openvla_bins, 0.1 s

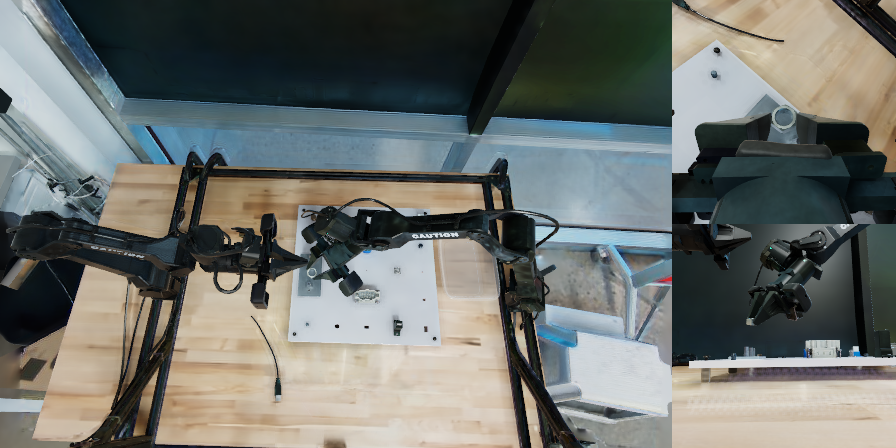R -56 117 941, -64 51 58, -57 -81 8, 24. Camera 1018, 1 -42 -91

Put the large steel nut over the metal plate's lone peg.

127 131 131 119 134 137 0
